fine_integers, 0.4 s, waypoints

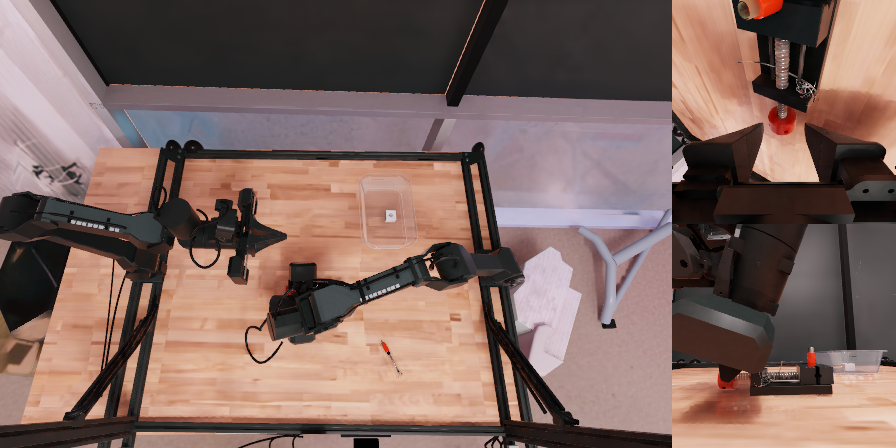R 524 66 39, 36 -45 -82, 0 88 -48, 43. Camera 463 308 1017, -4 -41 -91, -100 0 5
52437,6611,3853,-1338,26929,-6867,4317

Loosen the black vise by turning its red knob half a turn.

53177,5751,2615,-1440,26542,-8312,3801
